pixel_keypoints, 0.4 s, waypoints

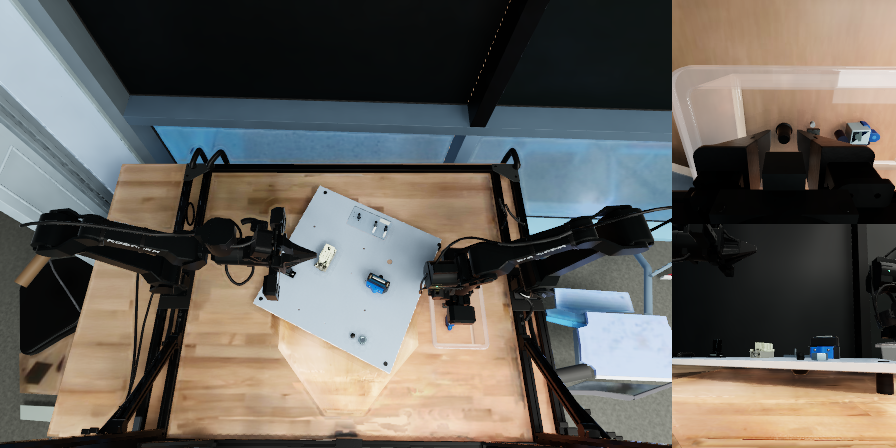R 293 178 1057, -6 42 91, -2 91 -42, 24. Camera 1056, -1 -42 -91

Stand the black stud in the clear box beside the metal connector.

R633574463615583467616609466
